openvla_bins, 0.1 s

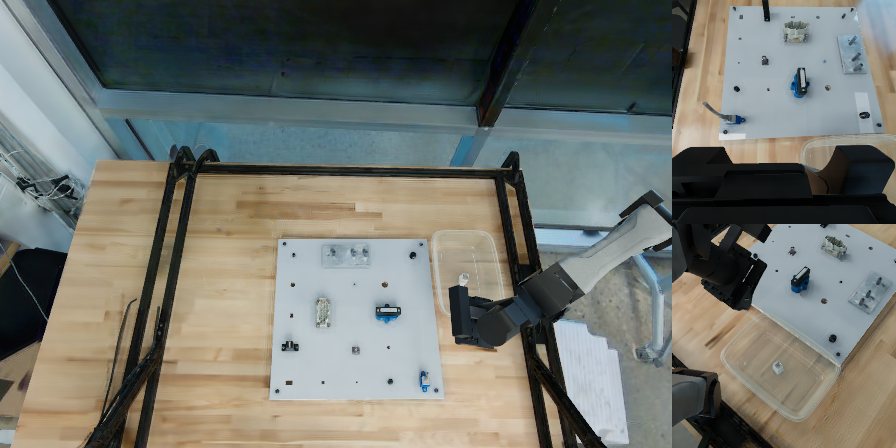R 281 227 939, -53 33 78, 2 -91 41, 49. Camera 1039, 2 -44 -90

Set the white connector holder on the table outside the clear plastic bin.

131 120 133 126 133 128 167
